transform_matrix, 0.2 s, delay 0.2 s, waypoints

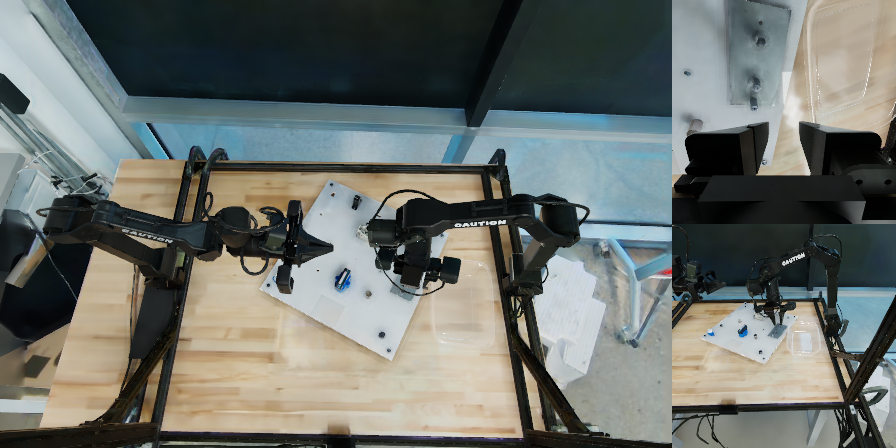R 280 26 114, -14 34 -93, -93 27 24, 29. Camera 472 307 1023, 1 -43 -90, -100 -2 0
matrix: -0.333 -0.932 -0.141 0.280 -0.902 0.272 0.336 0.026 -0.275 0.239 -0.931 0.114; gripper: 0.029

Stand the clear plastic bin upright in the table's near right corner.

matrix: -0.153 -0.940 -0.304 0.244 -0.963 0.073 0.259 0.033 -0.221 0.333 -0.917 0.088; gripper: 0.030
